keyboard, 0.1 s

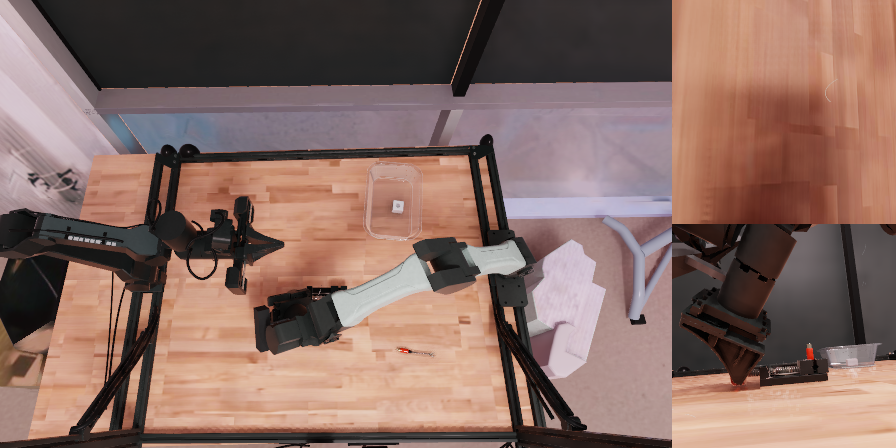R -97 1038 240, -54 71 46, -3 -56 83, 41. Camera 1065, 0 92 39, 100 0 0

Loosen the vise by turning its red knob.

> x22
